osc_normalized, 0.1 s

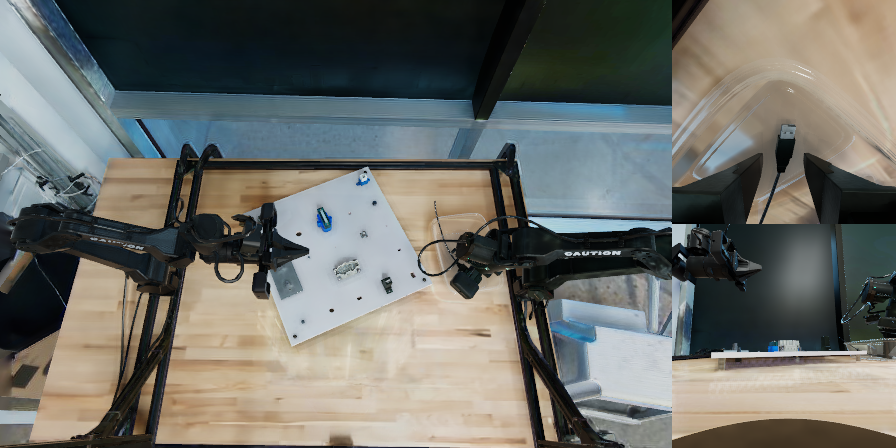R 145 -55 27, 22 -19 -96, 66 75 0, 36. Camera 470 290 1038, 1 -42 -91, -100 0 -1

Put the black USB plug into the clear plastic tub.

[0.016, -0.005, 0.133, 0.000, 0.000, 0.000, -0.20]
